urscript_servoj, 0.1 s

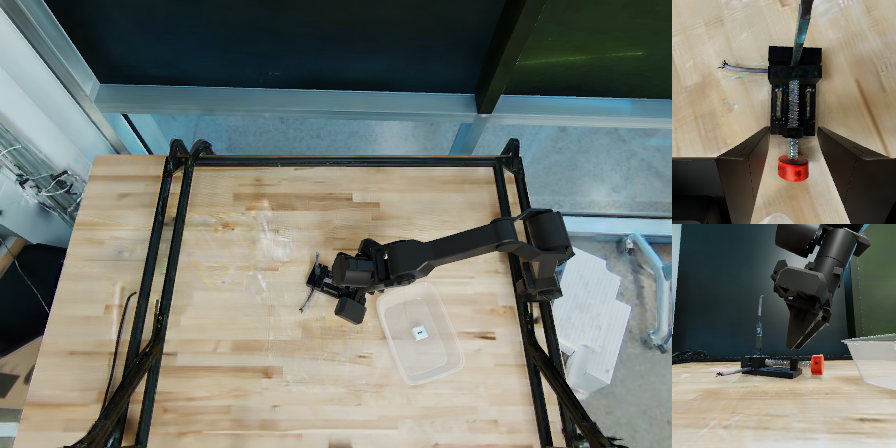R joints 4 111 77 -32 10 23, 447 4 59, 41 -15 -90, -35 -94 0, 44. Camera 476 303 1039, 0 -42 -91, -100 -1 0
servoj([0.0769, 1.9380, 1.3403, -0.5586, 0.1811, 0.3961])
rq_move(125)

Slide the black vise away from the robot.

servoj([0.0762, 1.9432, 1.3334, -0.5463, 0.1808, 0.3978])
rq_move(124)
